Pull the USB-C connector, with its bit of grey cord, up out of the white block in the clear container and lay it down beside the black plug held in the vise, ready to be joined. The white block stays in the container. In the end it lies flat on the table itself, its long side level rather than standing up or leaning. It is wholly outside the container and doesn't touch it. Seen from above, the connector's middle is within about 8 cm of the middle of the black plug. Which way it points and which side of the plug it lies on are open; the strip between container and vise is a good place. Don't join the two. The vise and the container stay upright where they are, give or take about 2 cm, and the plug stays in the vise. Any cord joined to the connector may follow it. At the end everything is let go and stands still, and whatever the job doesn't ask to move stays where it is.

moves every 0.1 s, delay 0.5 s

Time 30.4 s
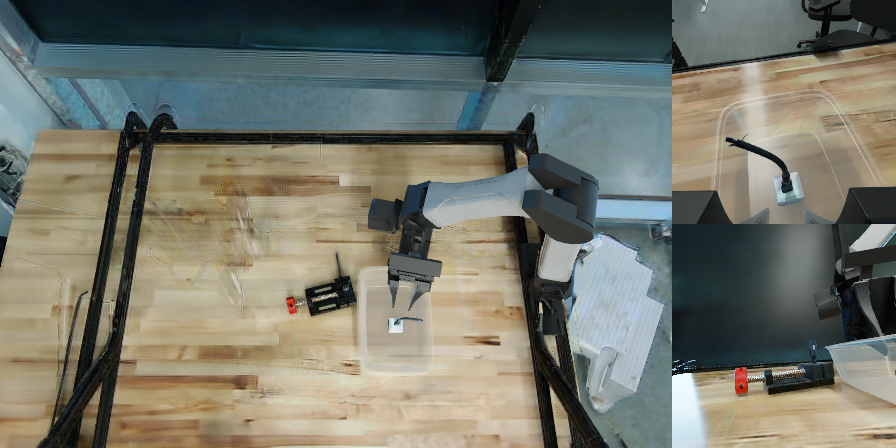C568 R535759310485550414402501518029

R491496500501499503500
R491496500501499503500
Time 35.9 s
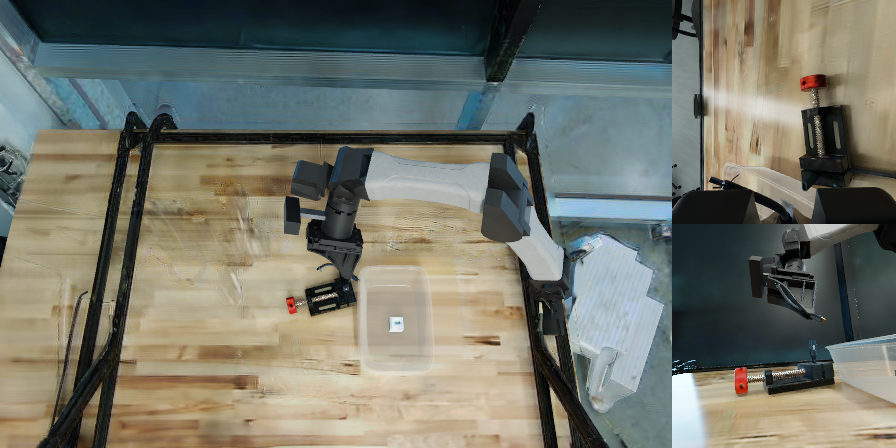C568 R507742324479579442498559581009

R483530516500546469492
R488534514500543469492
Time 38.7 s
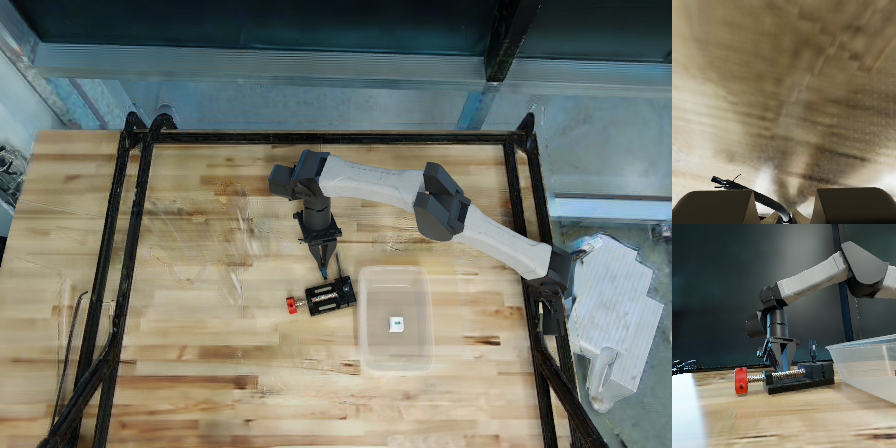C568 R496769335499590456596513524009

hold
R502496500
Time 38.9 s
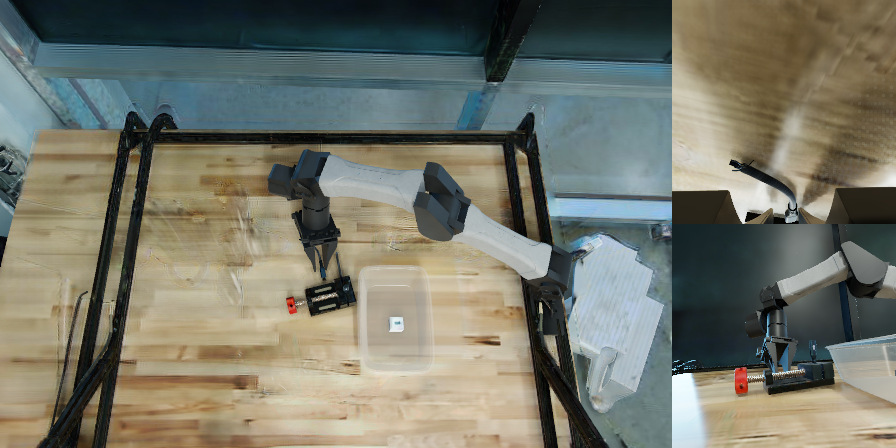C568 R495769335497589455596515523020

R501492500
R501481501504498504500
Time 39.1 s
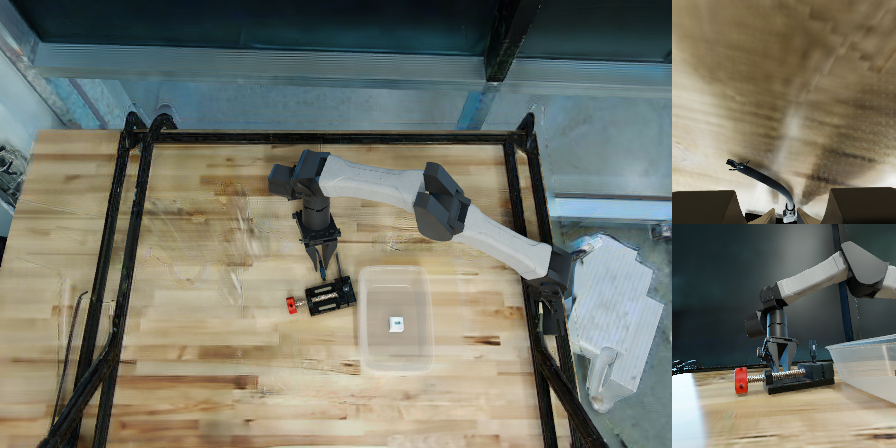C568 R495769335498589455596514523018

R498470502506498507500
R496462502511498511500
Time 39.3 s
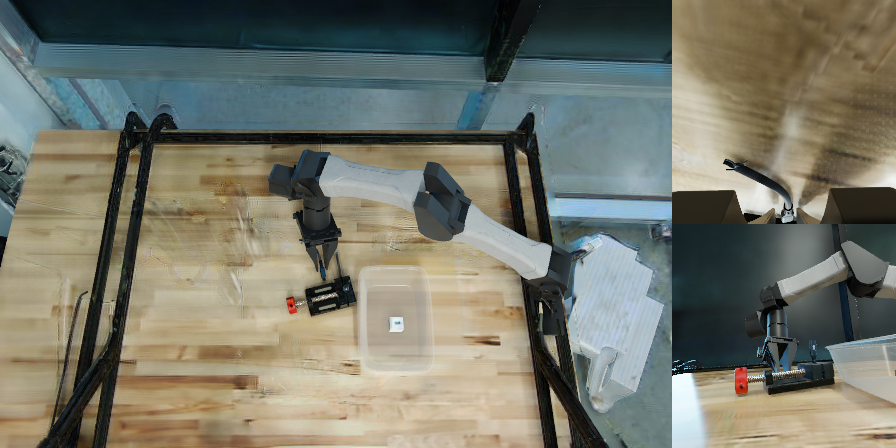C568 R495769335498589455596514523018

R493455501516498514500
R492452500518498516500
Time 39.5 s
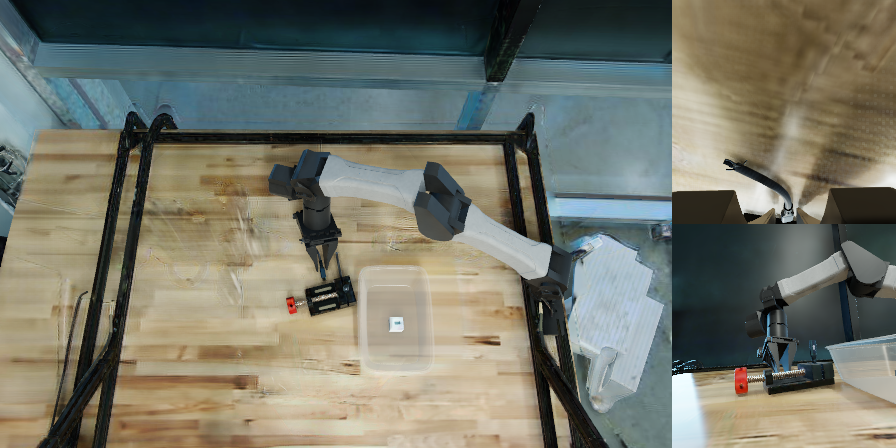C568 R496769335499589455596513523018

R493454500518499515500
R494464501514501511500
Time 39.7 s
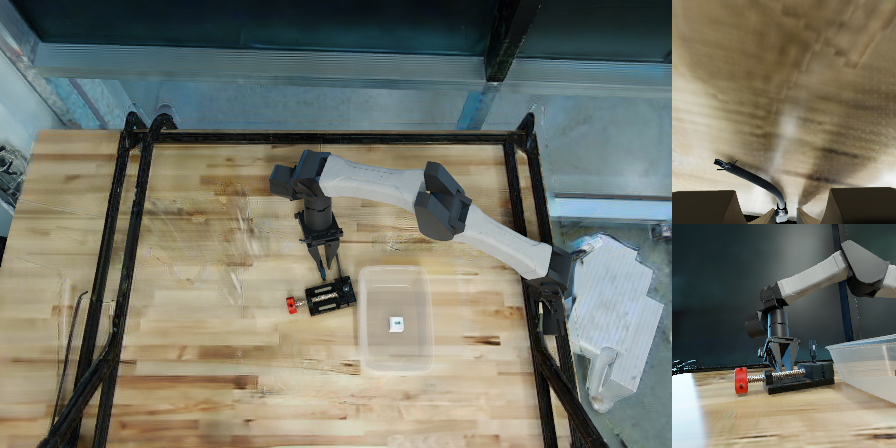C568 R497769336501590457597511524018

R496473502509502508500
R496481501505502505500
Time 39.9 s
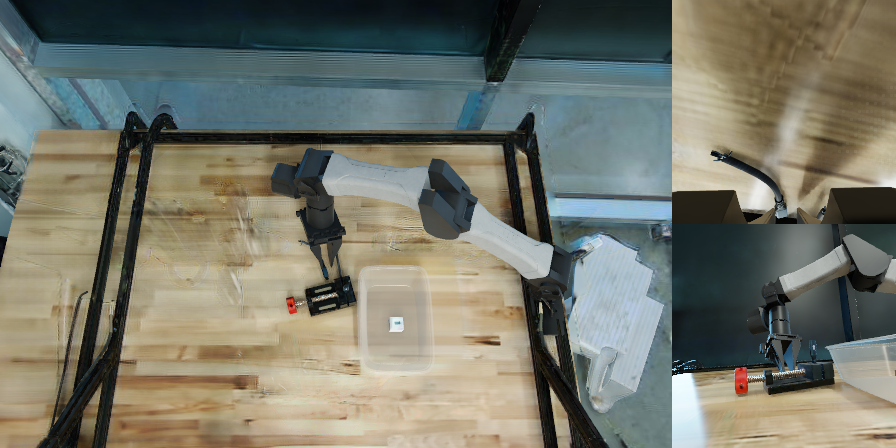C568 R498767337499593462596512526018

R497484499502501504500
R496483497501501505500
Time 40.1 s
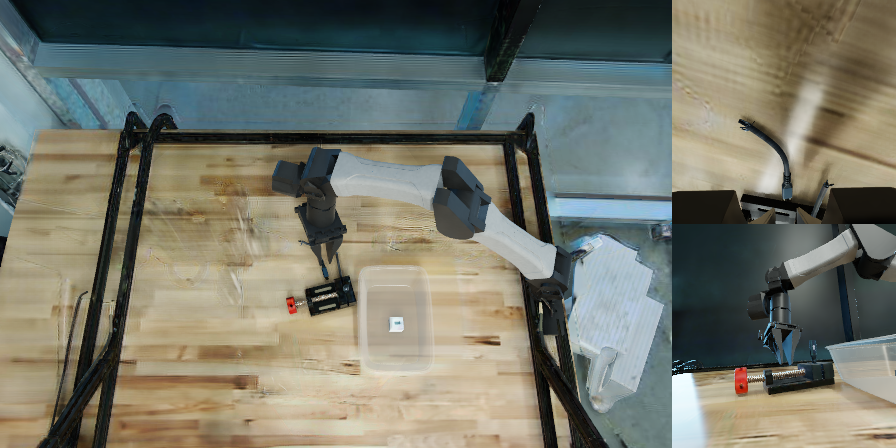C568 R497761337492596472594517529018

R495482496500501505500
R494481496500500505500
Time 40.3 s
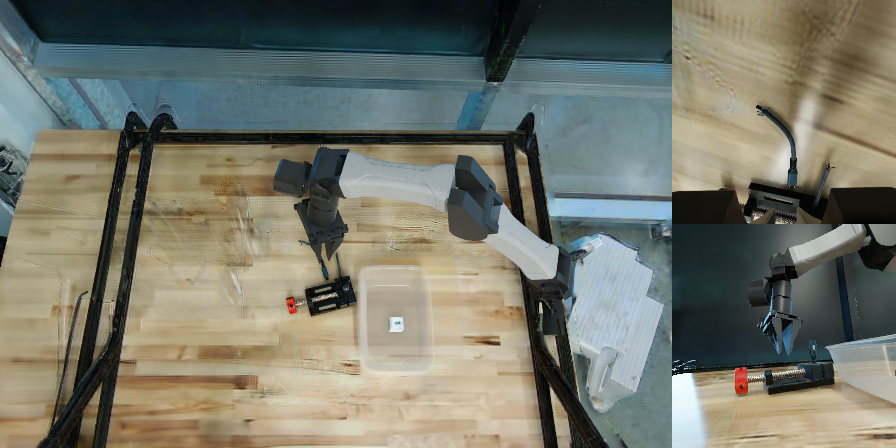C568 R496757337488597479593518531018

R493480495499500506500
R493481496499500506500
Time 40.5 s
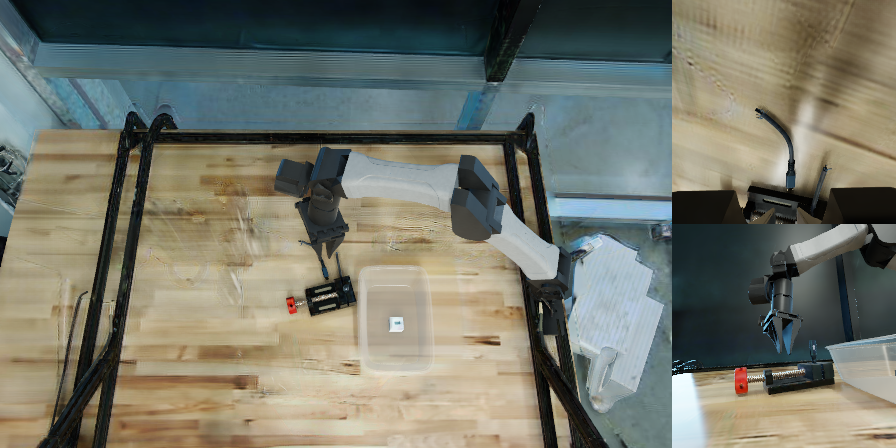C568 R497757338488598482593518531018

R494483497499500505500
R495490497499500503500
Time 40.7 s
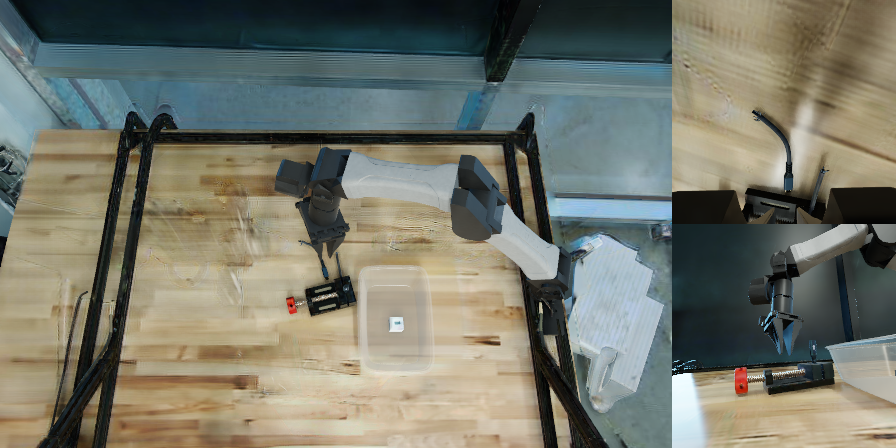C568 R497758338488598483594517531018

R496496498
R498500498
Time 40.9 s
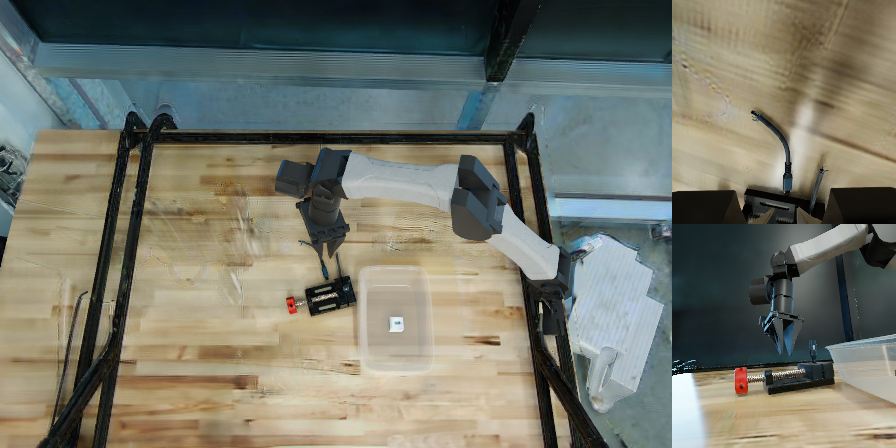C568 R497757338488598483594517531018

hold
R500502499
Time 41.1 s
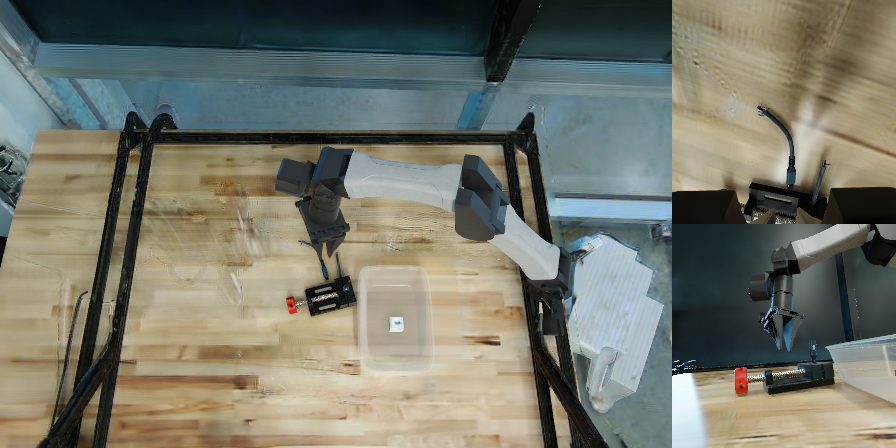C568 R497755338486598484593519531018

R501503500
R501504500
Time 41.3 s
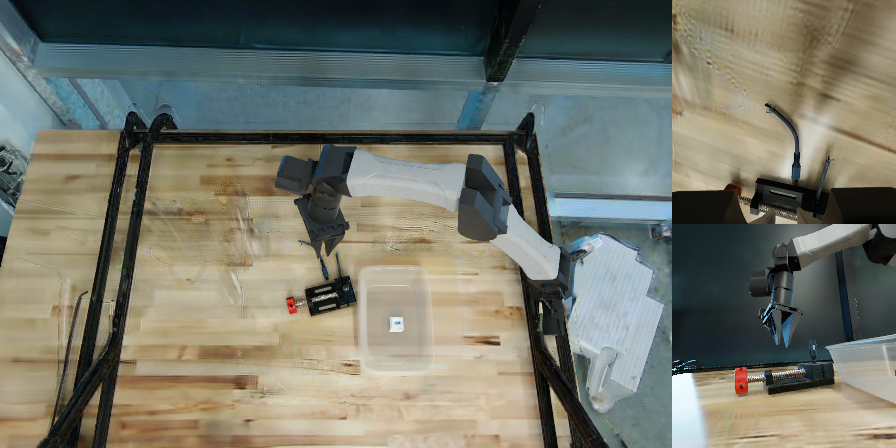C568 R496753338484597484593521531018

R502504500
R502504500
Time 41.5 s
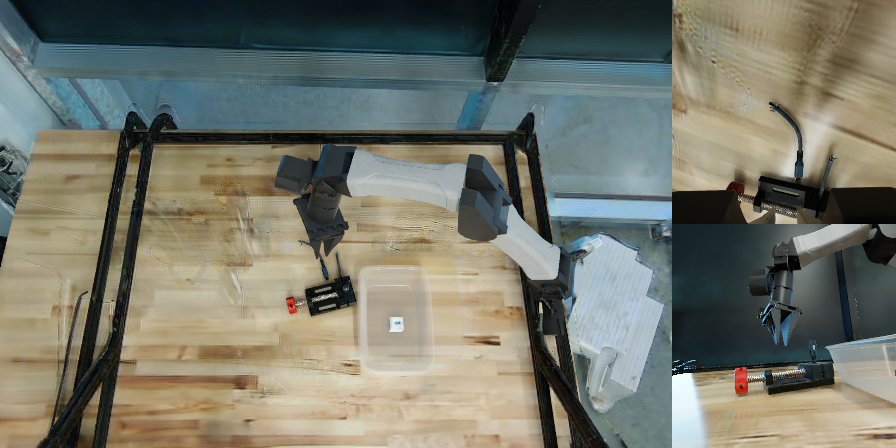C568 R495752337483597483593522531018

R501504500
R501504500
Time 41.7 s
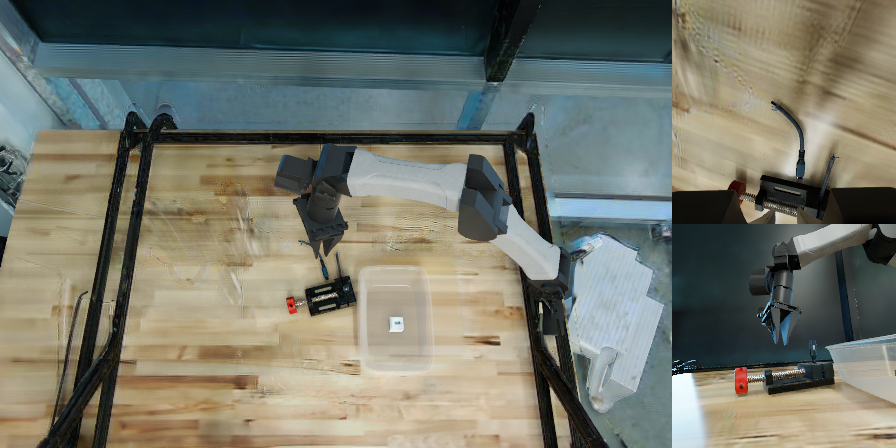C568 R495752337482597483593522531018

R501504500
R501504500
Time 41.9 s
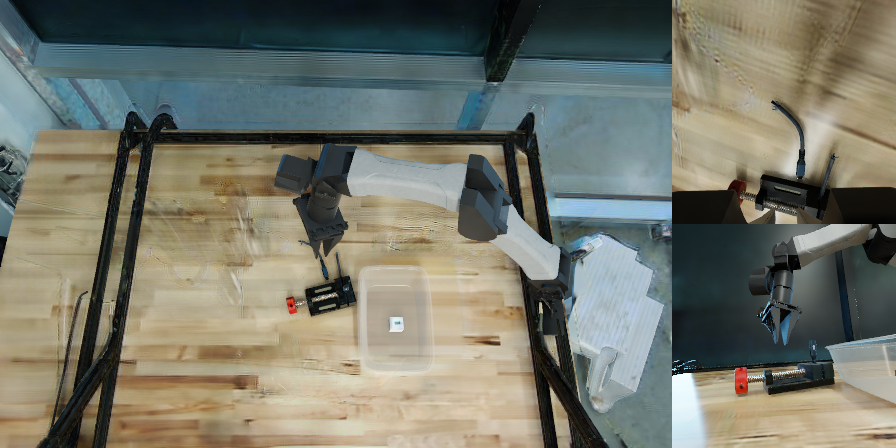C568 R495752337483597483593522531018

R501504500
R501504500
R501504500
R501504500
R501504500
R501503500
R501503500
R501503500
R501503500
R501503500
R501503500
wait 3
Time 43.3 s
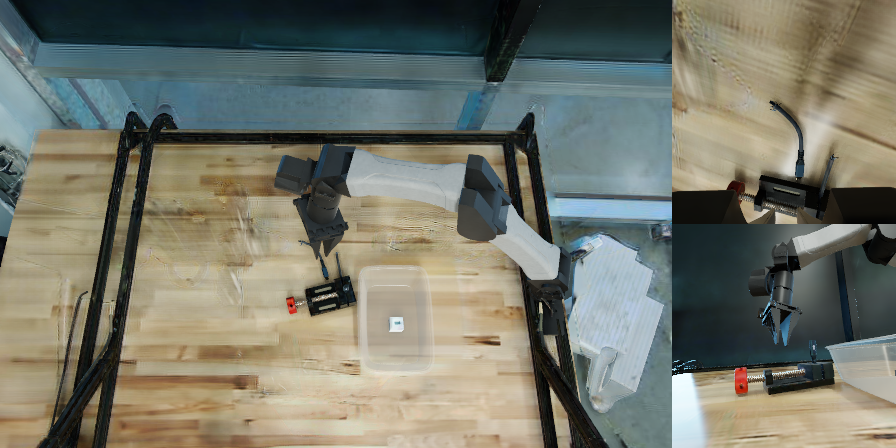C568 R495752337483597483593522531018

done
